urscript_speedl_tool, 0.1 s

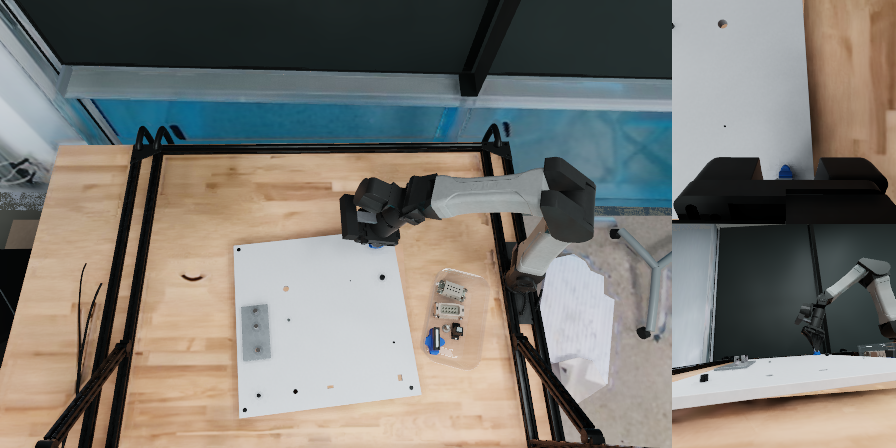R 112 1000 392, -40 91 -2, -7 -1 100, 14. Camera 1057, 1 92 40, 100 -1 0

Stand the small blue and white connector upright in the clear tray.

speedl(in_tool([0.015, -0.058, -0.116, -0.02, -0.01, 0.06]), a=5)
rq_move(255)
